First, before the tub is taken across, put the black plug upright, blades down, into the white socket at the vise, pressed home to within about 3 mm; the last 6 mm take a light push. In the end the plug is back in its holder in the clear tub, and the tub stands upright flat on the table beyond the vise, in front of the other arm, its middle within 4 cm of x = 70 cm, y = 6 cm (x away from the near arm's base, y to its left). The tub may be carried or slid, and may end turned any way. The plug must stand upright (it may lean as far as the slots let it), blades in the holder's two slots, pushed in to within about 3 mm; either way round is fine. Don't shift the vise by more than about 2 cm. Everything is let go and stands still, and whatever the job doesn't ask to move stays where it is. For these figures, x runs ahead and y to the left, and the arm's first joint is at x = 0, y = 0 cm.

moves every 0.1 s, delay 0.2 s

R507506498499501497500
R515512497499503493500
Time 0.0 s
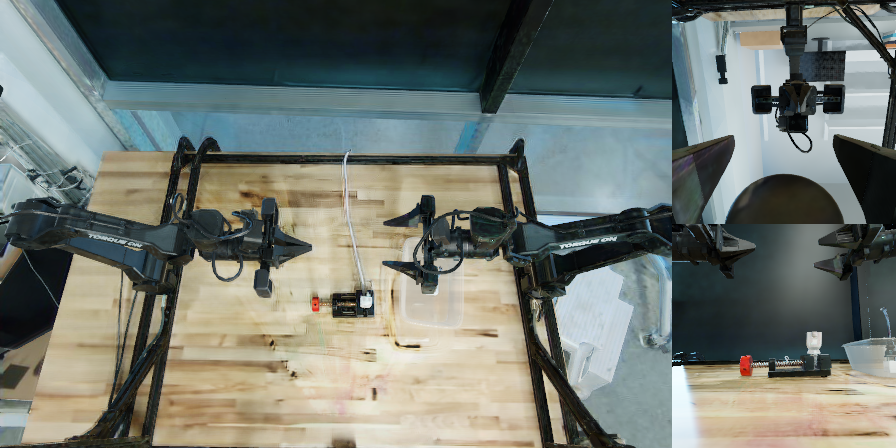C566 R521694329401510505495497400079

R524519495498504489493
R528522495498505487493
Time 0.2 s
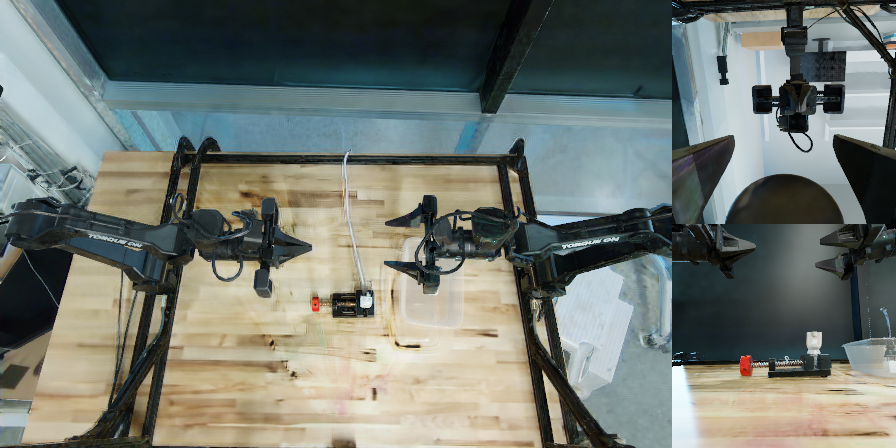C566 R523695328401512506494497400079

R523518495498505489495
R523519495498505489494
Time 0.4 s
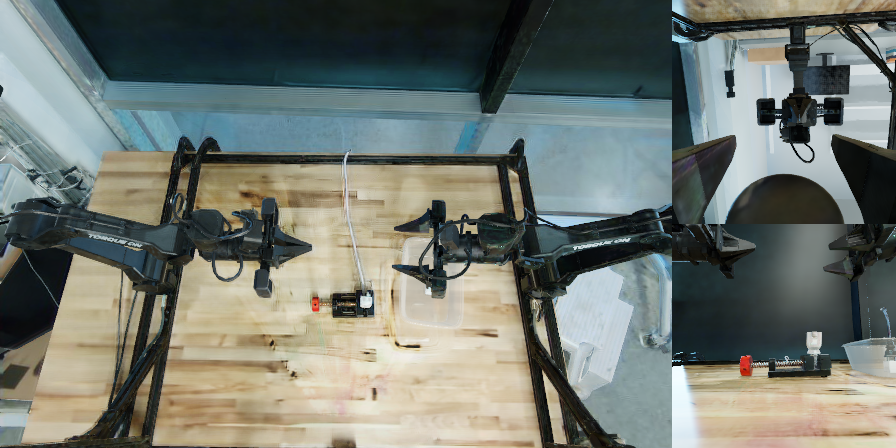C566 R528699327402520509491496401075

R527521495498505488494
R525519496498504488500
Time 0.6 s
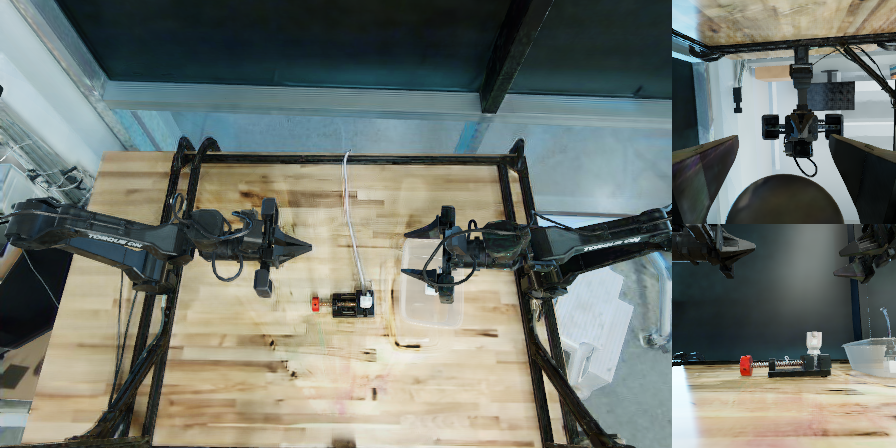C566 R533702326405528512487496401072

R525520495498504488495
R528521494497505488495
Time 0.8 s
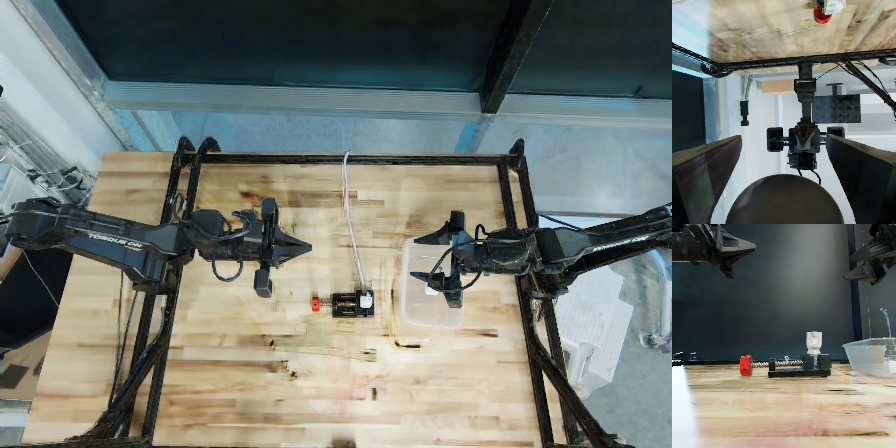C566 R539706325408536514483496401068

R525519495498505489500
R525519496498505488494
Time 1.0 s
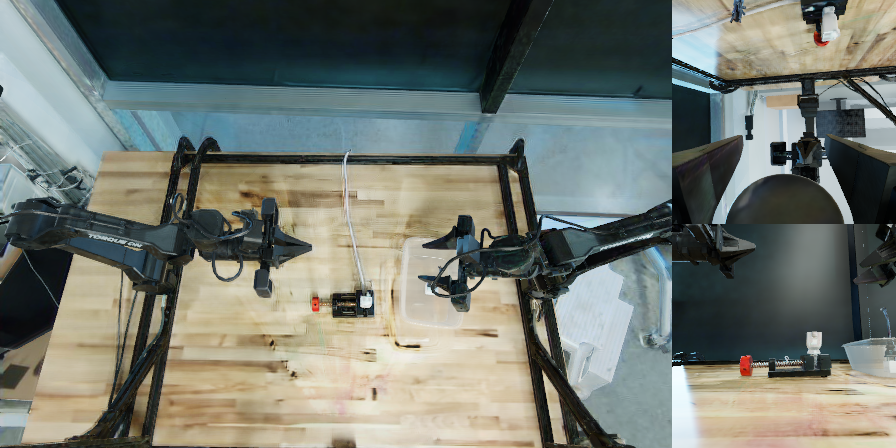C566 R544710324411543516480496402065

R527520494498505487495
R525518494498505489500
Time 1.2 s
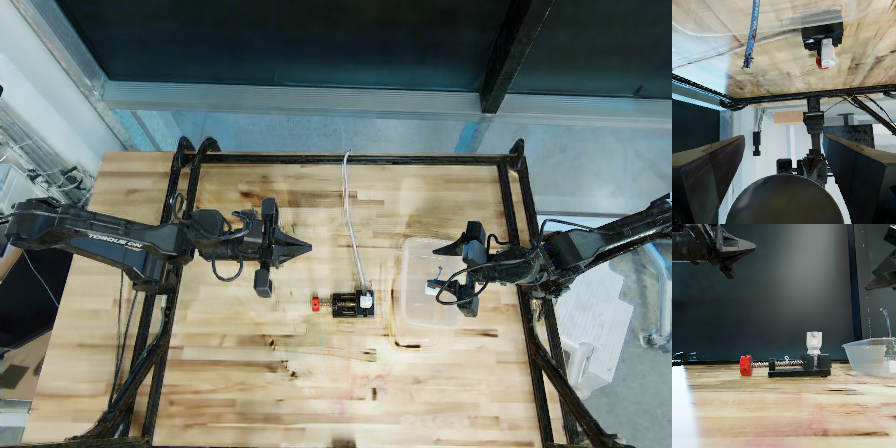C566 R549714323416551519476496403062

R525519495498505489494
R527522495498505487494
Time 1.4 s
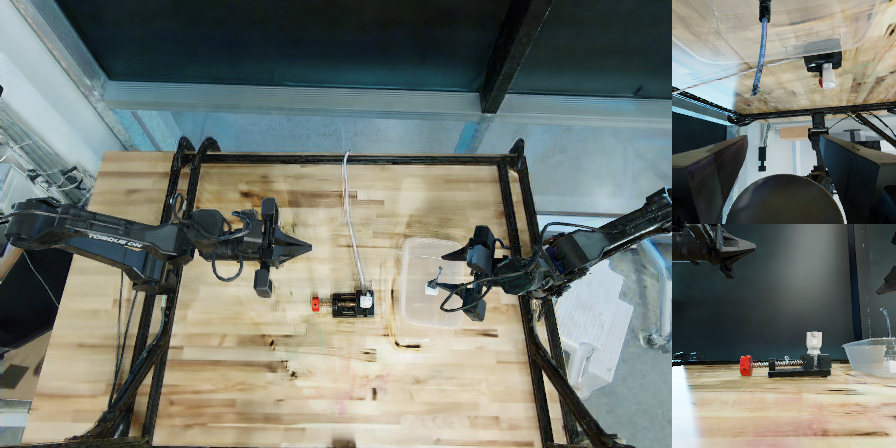C566 R554718322421558521473497404058

R523519496498504488500
R512520499499503493500
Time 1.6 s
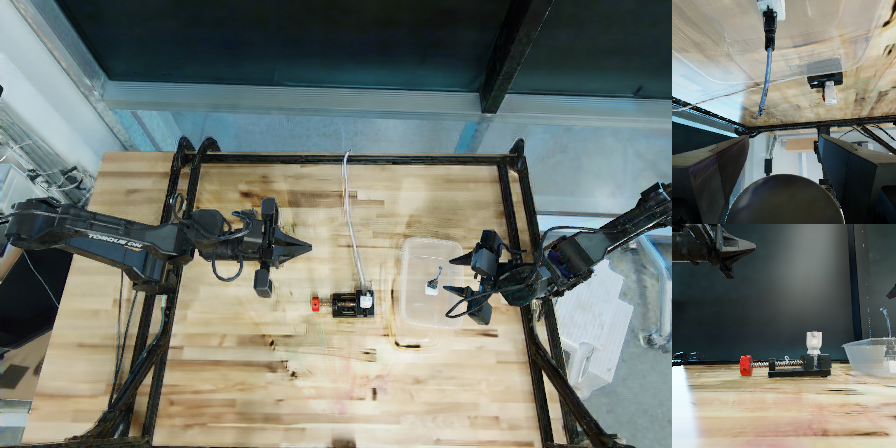C566 R559721321427564523469499405055

R504522500499502497500
R503523499
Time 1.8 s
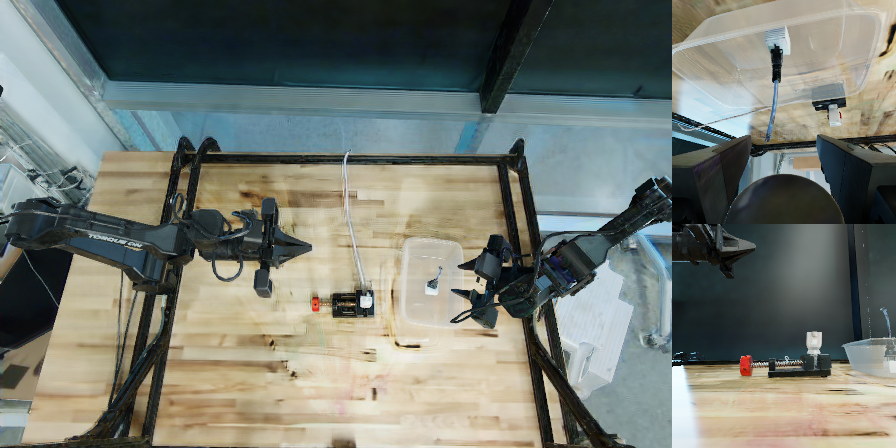C566 R564725320432570524466499406053

R503518500500501498500
R502513500
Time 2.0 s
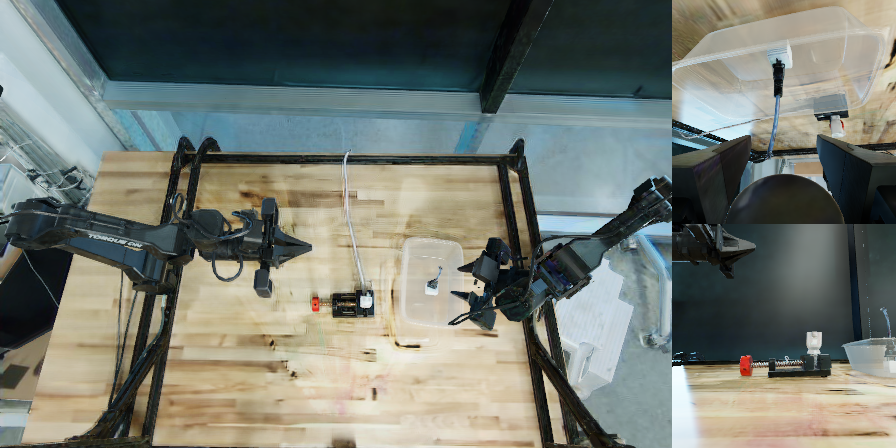C566 R564730320434571524465500406053

R500510500
R499509500
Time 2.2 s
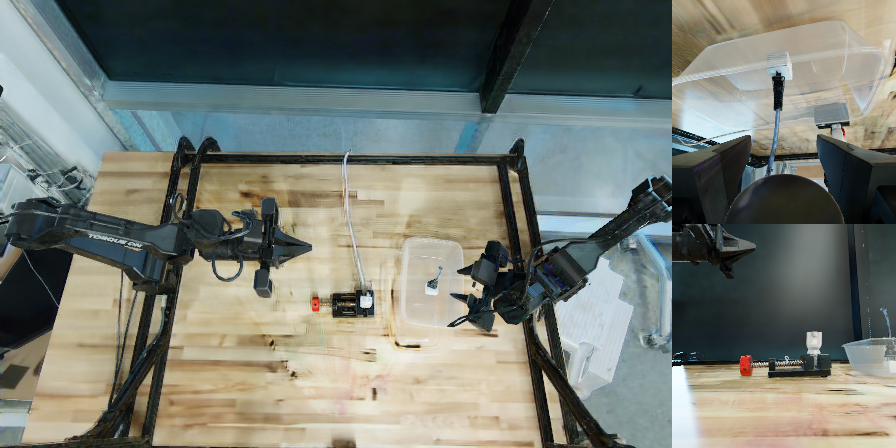C566 R565733320435571525465500406053

R499508501
R498506501
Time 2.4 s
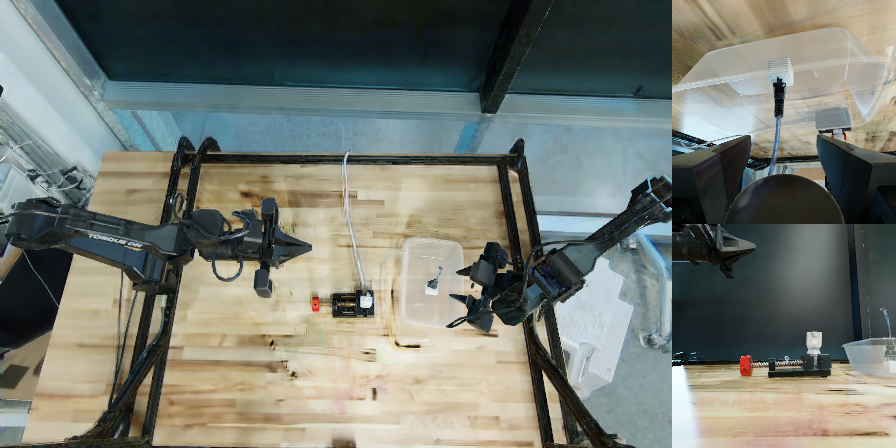C566 R565735320435572525465500406053

R499506500
R499507500
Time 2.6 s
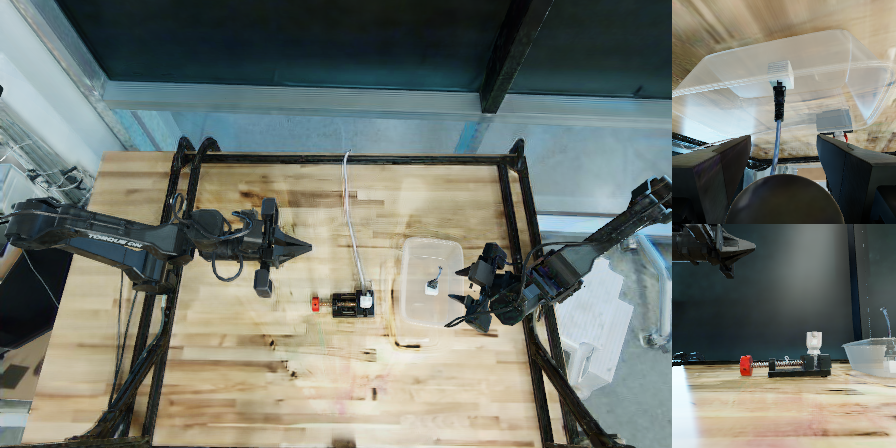C566 R565736320435572525464500407053

R499507501
R499504501
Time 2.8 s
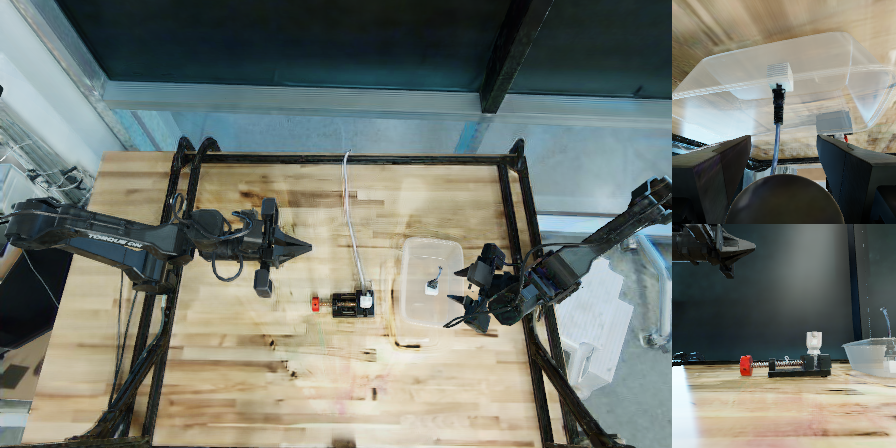C566 R564737320435571525464500407053

hold
hold
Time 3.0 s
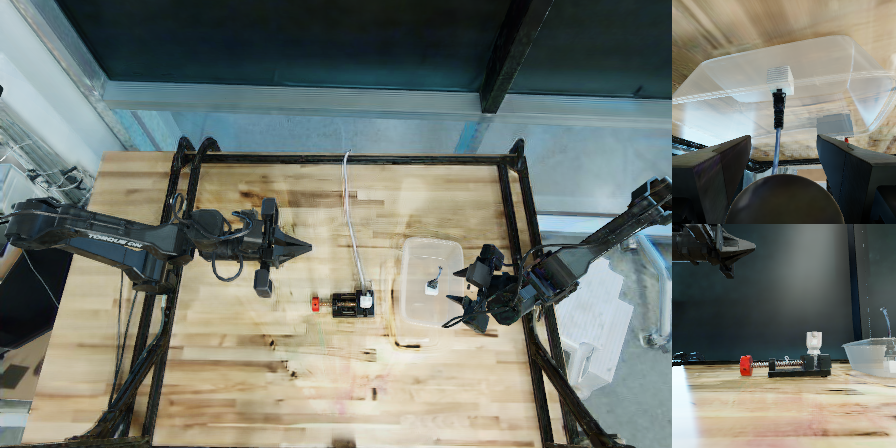C566 R564738320435572525464500407053

hold
R494508503
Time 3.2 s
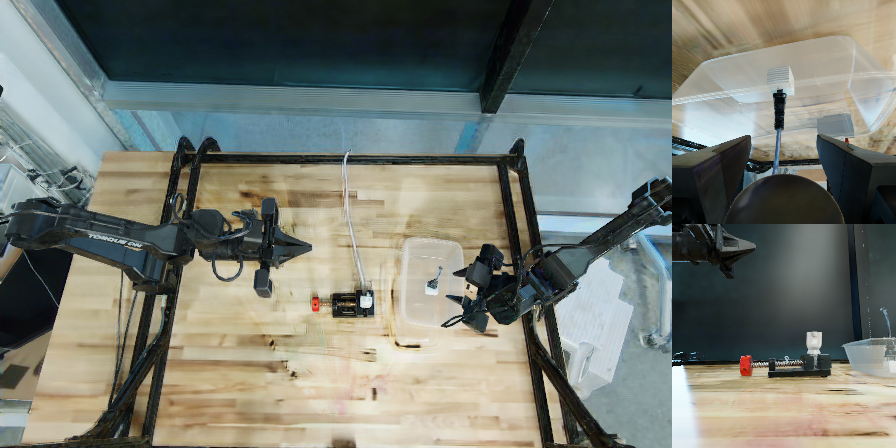C566 R564739321435572525464500407053

R487515506499500500500
R485518507
R486515505
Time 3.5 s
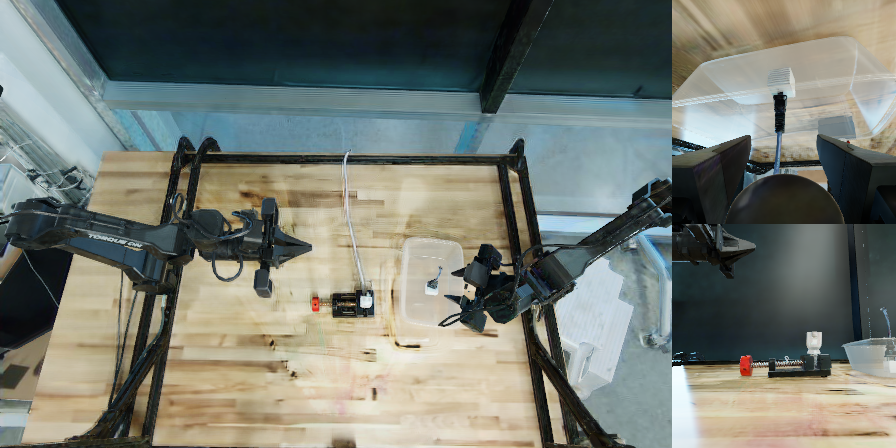C566 R562740321435572525464500407053

R489512504500500501500
R492509503
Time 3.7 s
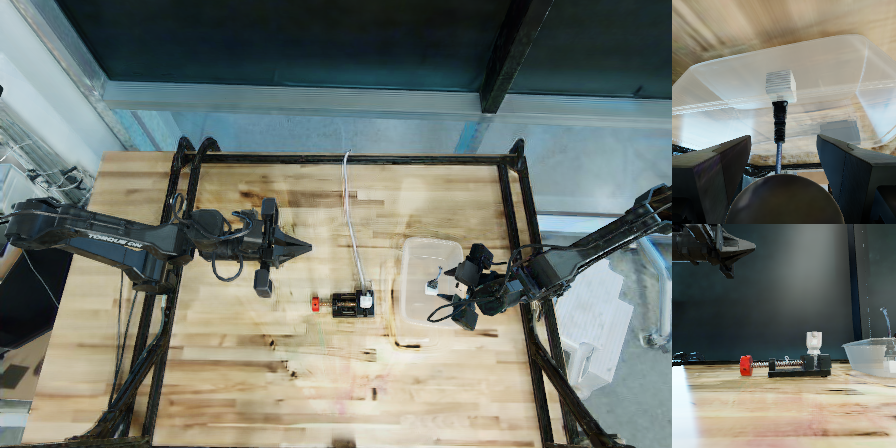C566 R559744323435572524464499407053

R494507503
R496506502500500500478
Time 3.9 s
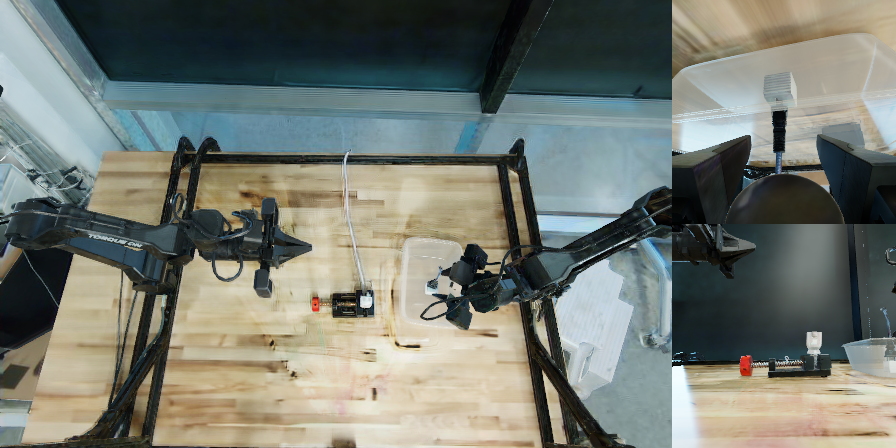C566 R557746323434572524464499407053

R497506501500500500478
R497506501500500500487
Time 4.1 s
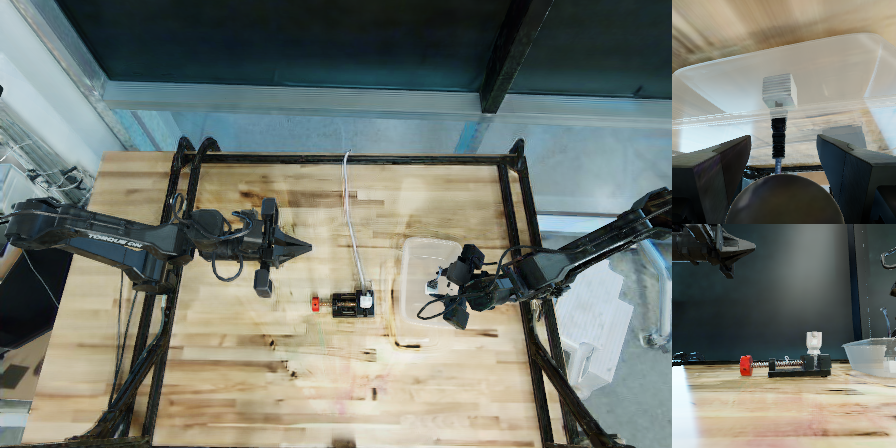C566 R556747324434571524464499407048

R497506501
R497505501
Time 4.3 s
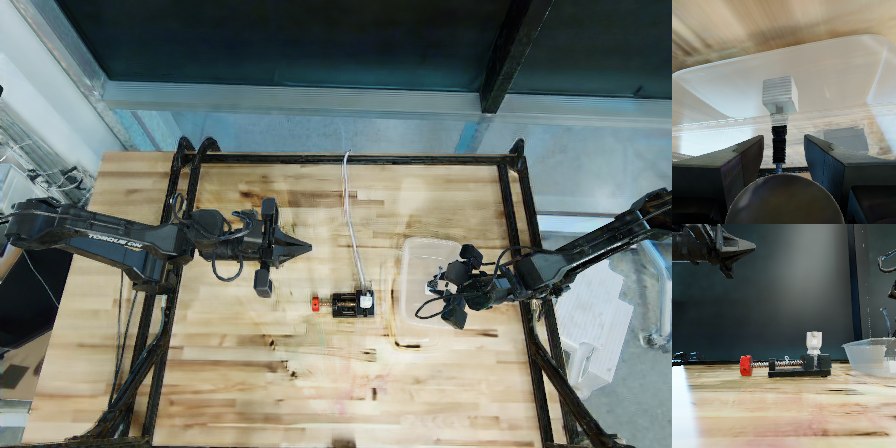C566 R556749324434571524464499407032

R497505501
R499503501500500500468
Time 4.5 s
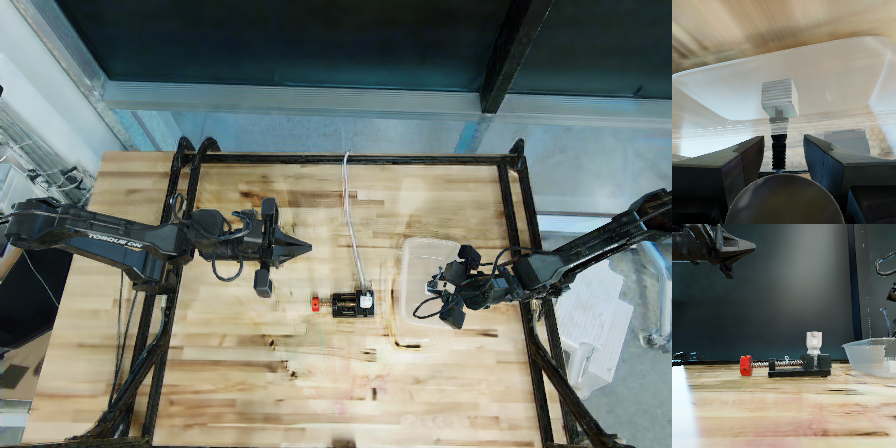C566 R555750324434571524464499407031

R500502500501499500468
R500501500500500500481
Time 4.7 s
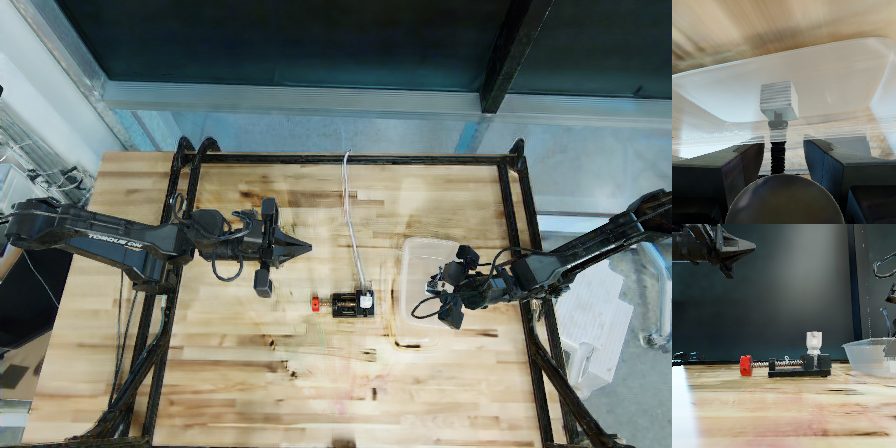C566 R554750325434571524464499407025

R500500501500500500488
R501500501500500500488
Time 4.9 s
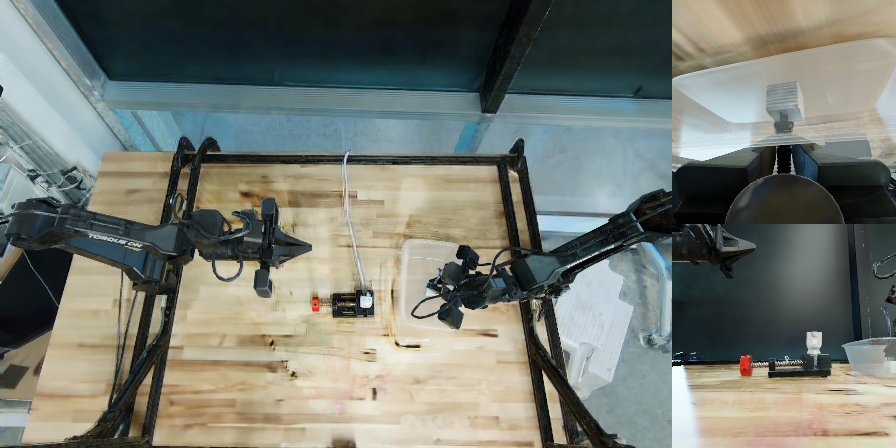C566 R554751325434571524464499407012

R501501500500500500488
hold
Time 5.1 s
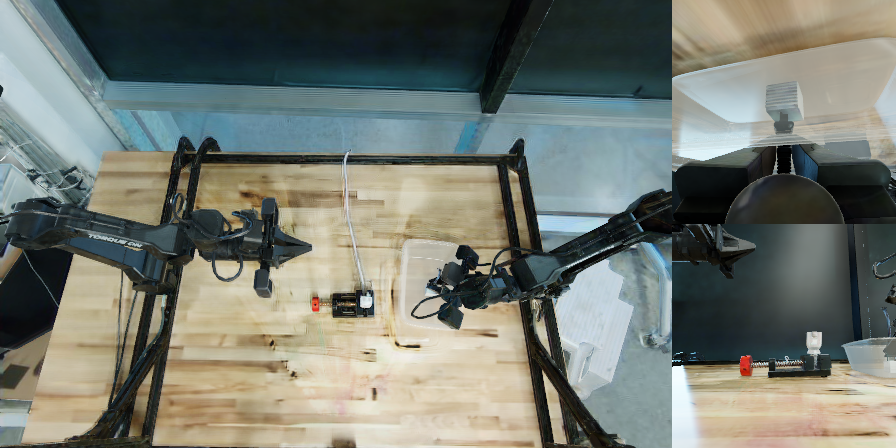C566 R554751325434571524464499407012

hold
hold
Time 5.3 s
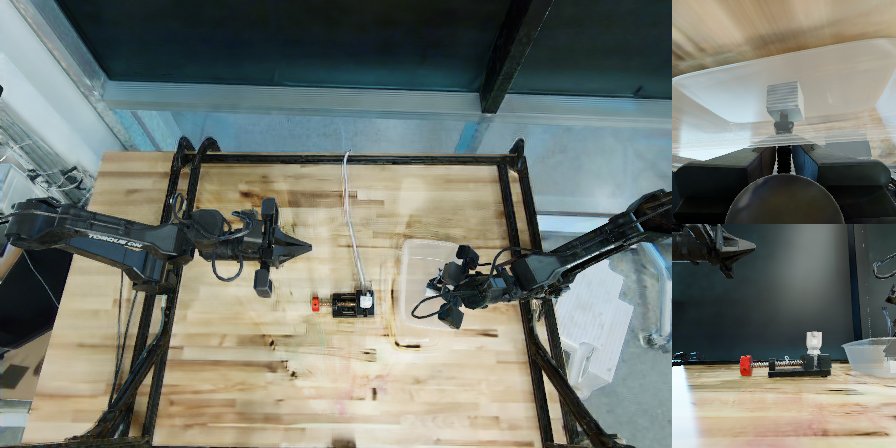C566 R554751325434571524464499407012

hold
R500493500
R500486500
R498476499500498500490
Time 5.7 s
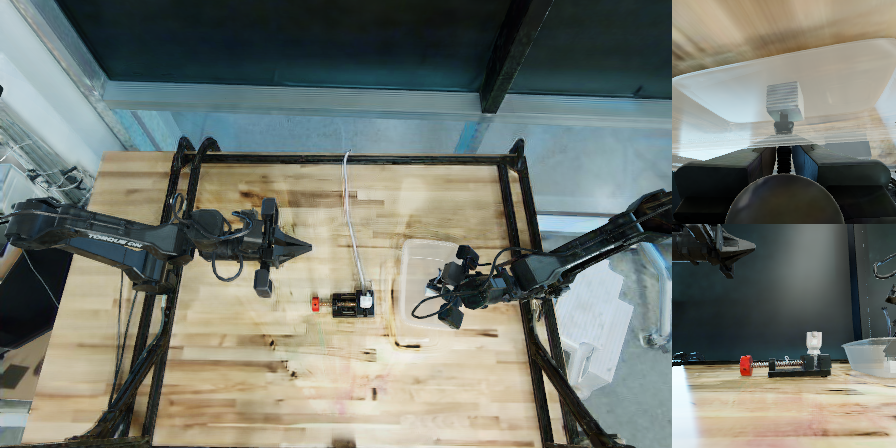C566 R555750325434571524464499407012

R495471499501496500490
R485463495501493500490
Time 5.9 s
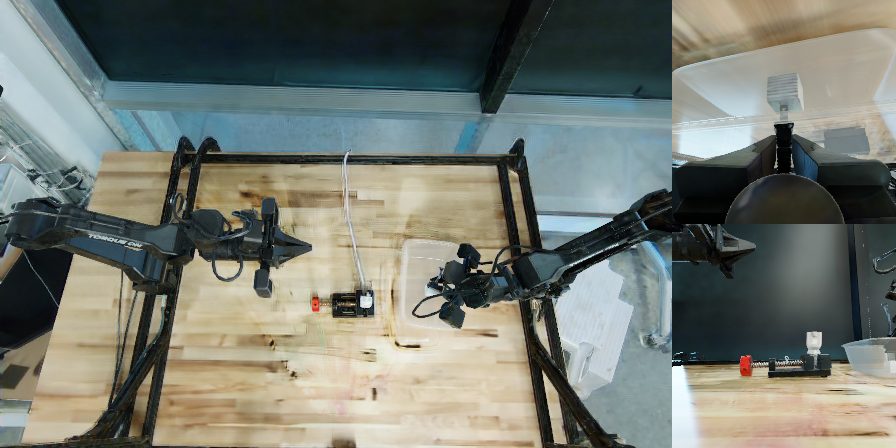C566 R555747325434571524465499406012

R476458492501490500490
R468470490501490500490
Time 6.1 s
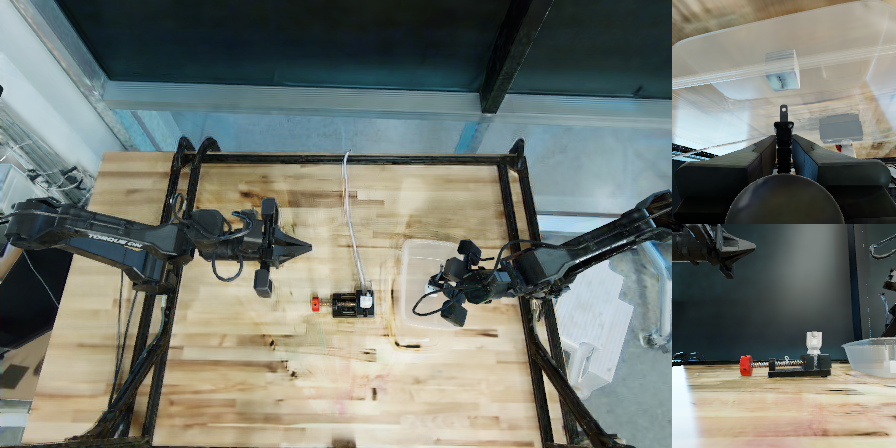C566 R553741324434572522468500405012

R465487489502491500490
R464495489502491500490
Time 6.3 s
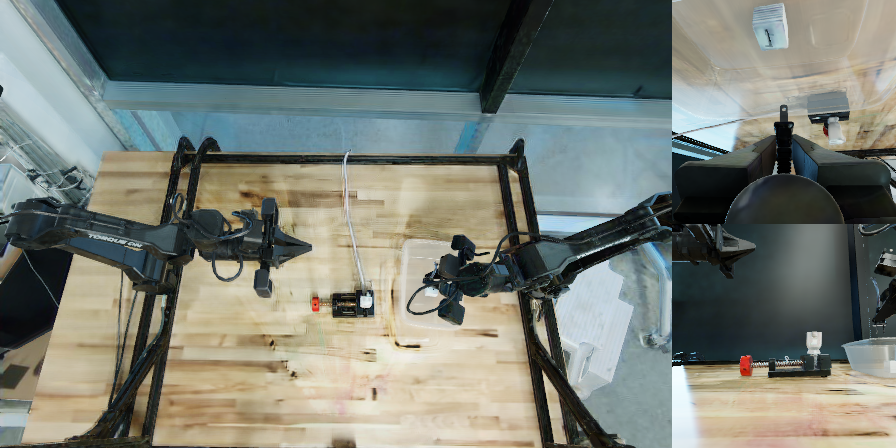C566 R548734322433572518475500403012

R477496493501494501490
R477496493501495500490
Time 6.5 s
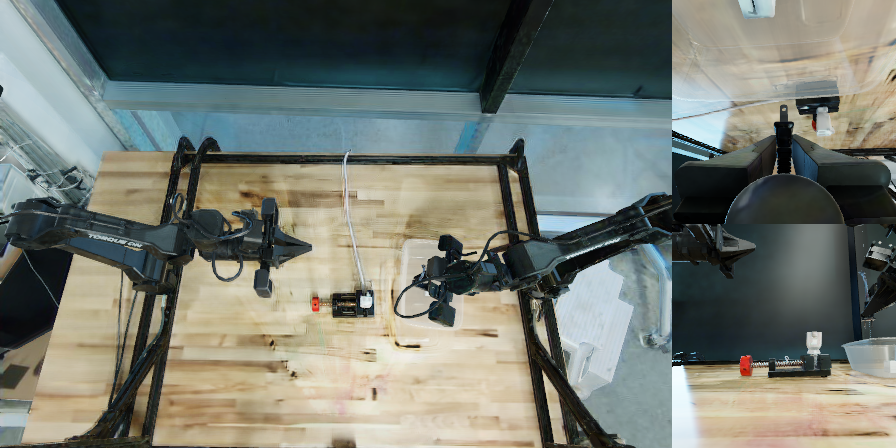C566 R541732320432572514481501402012

R470497490501493500490
R464495489501492500490
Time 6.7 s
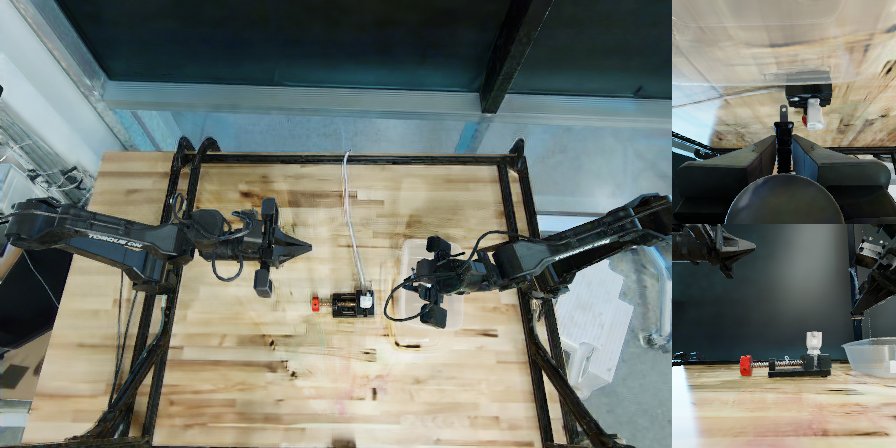C566 R536732319431572512485502401012

R476497493501494500490
R481497494501495500490
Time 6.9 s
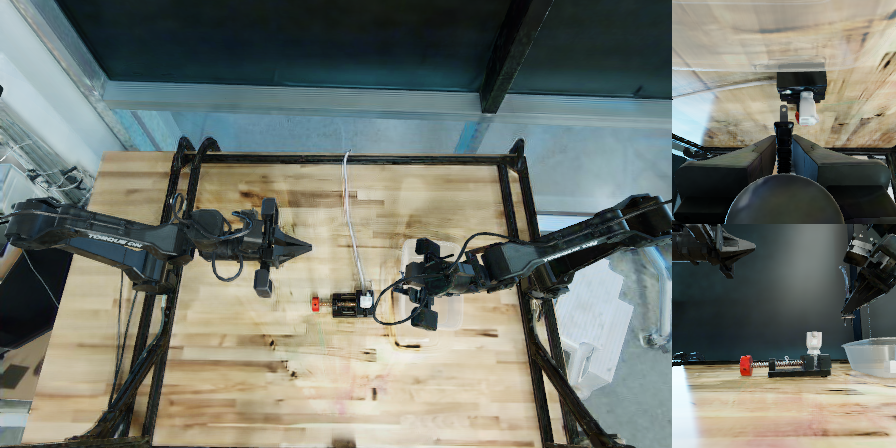C566 R530732316431572509490503401012

R480499494500495500490
R479497494500495501490
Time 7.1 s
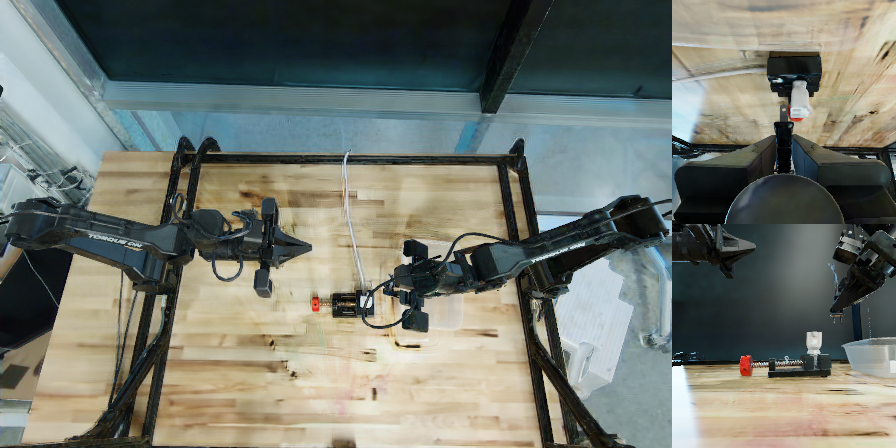C566 R525731315431572507494503400012

R484497495501496501490
R488498497
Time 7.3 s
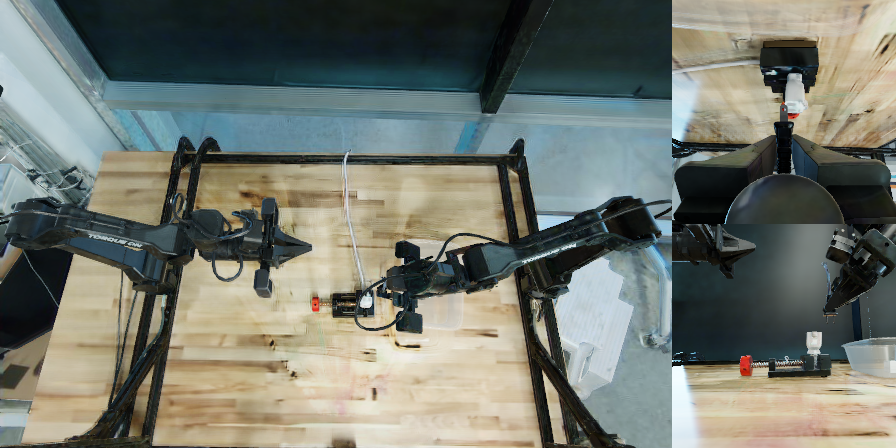C566 R521731314431572504498503400012

R491498498500498500490
R493501498
